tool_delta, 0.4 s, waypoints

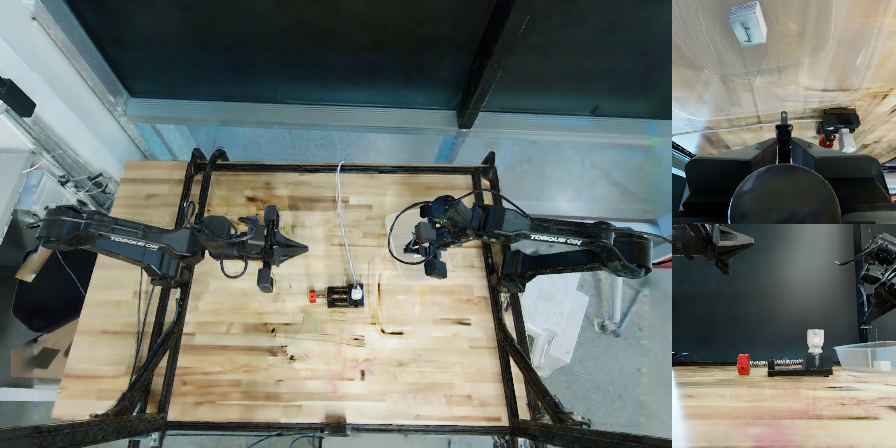R 200 918 342, -65 76 0, -2 -1 -100, 12. Camera 1036, 0 91 41, 100 -1 0

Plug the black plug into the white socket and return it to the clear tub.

R540475498500500499488
